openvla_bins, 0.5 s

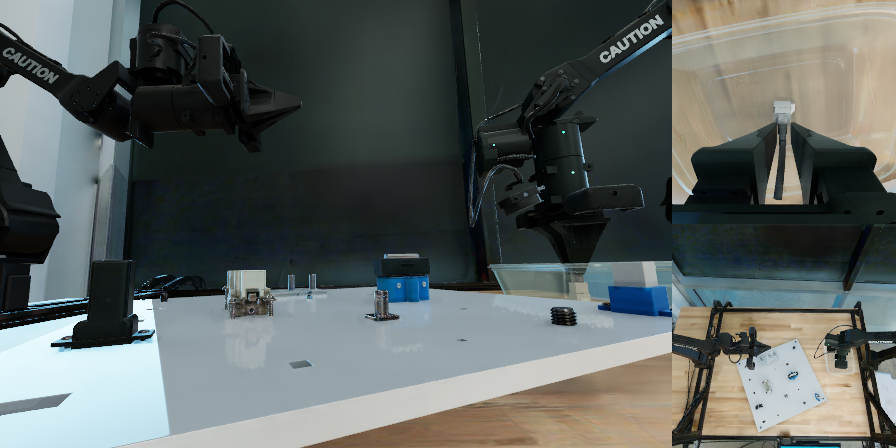R 323 56 419, 4 99 -15, -15 -14 -98, 12. Camera 64, -2 -99 14

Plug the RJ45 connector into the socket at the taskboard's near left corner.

127 121 129 128 128 128 0
